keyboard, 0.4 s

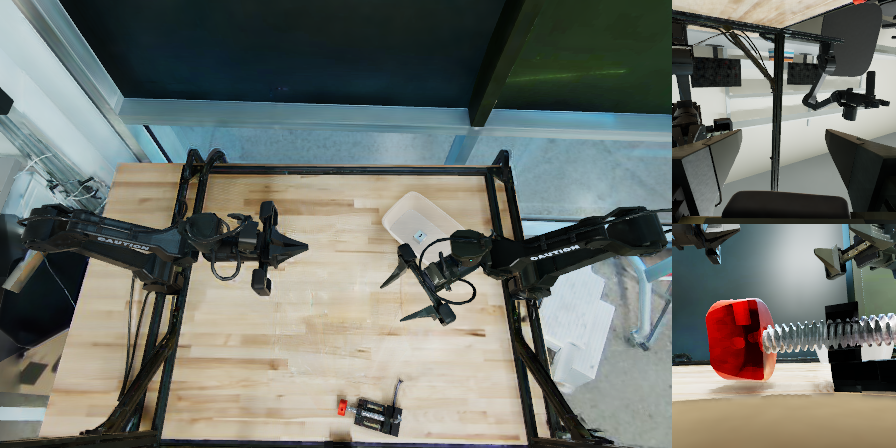R 118 840 215, -87 14 -47, 48 4 -88, 75. Camera 1047, -1 90 43, 100 1 0

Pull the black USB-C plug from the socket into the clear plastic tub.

> d7 f22 s31 i2 q10 l2 x1
